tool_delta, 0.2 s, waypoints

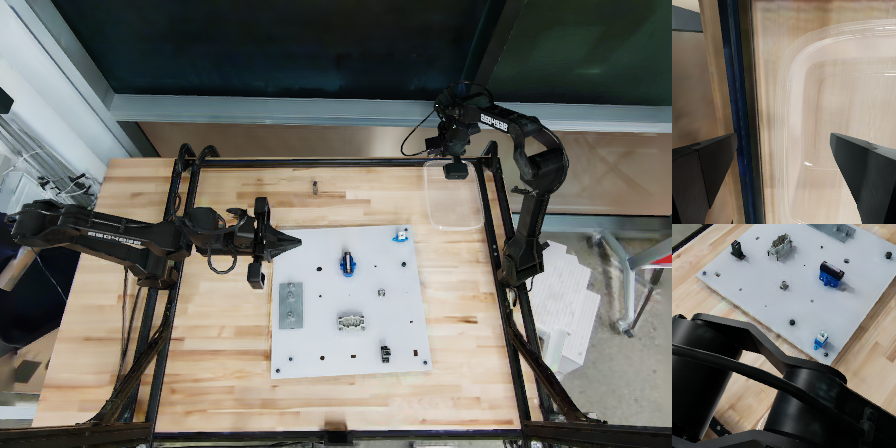R 332 967 655, 1 100 -1, 0 -1 -100, 70. Camera 1010, 0 90 43, 100 0 0

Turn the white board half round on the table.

R498502486500500501502
